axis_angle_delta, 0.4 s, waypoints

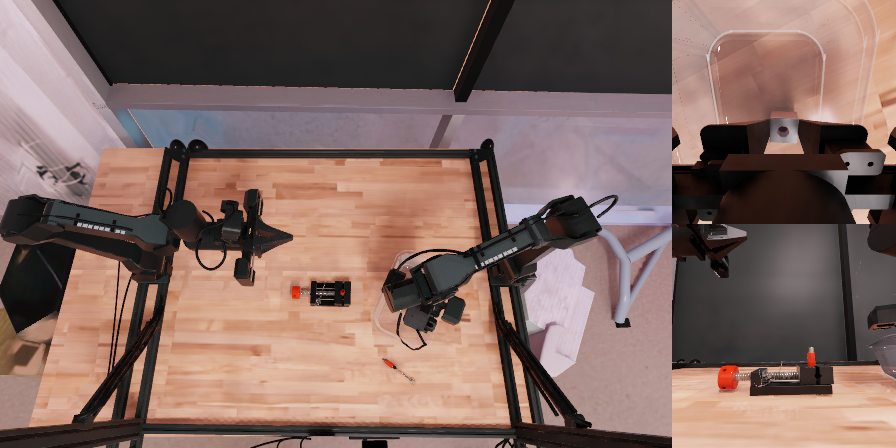R 238 77 28, -1 0 -100, -90 43 1, 29. Camera 468 303 1025, -3 -40 -92, -100 0 3

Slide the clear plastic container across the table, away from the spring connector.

position: 0.0 -15.7 0.0; rotation: -0.46 -0.88 0.09 0.2; gripper: 1.0
